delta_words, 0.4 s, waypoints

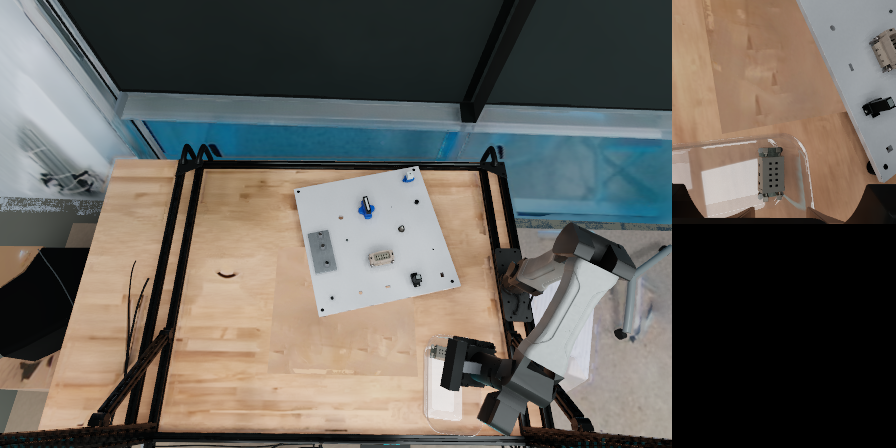R 289 940 108, -43 83 36, 22 -29 93, 45. Camera 1047, 0 91 42, 100 0 0

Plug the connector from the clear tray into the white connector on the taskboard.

R left 11 down 29 away 4 tipaway 0 open 2
